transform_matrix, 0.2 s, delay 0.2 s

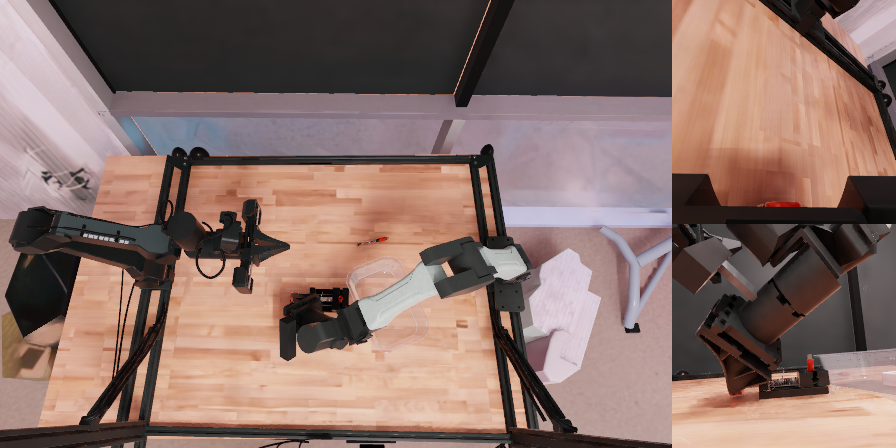R 536 78 28, 76 -43 -49, -1 -76 65, 29. Camera 443 323 1084, 0 -40 -92, -100 -1 1
matrix: 0.653 -0.014 0.757 0.536 0.485 -0.759 -0.433 0.078 0.581 0.651 -0.489 0.028; gripper: 0.029

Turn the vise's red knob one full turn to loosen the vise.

matrix: 0.630 -0.009 0.777 0.539 0.157 -0.978 -0.139 0.084 0.761 0.210 -0.615 0.038; gripper: 0.000
